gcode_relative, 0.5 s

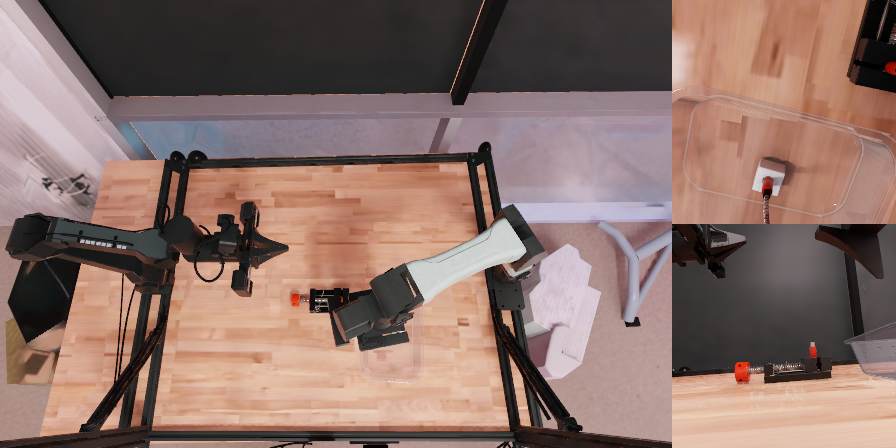R 316 144 156, 6 1 -100, 19 -98 0, 67. Camera 441 312 1067, 0 -40 -92, -100 1 0

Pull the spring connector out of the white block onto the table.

G91 G1 X-3.1 Y8.7 Z-6.5 A-0.8 B3.1 C1.0 S66.4
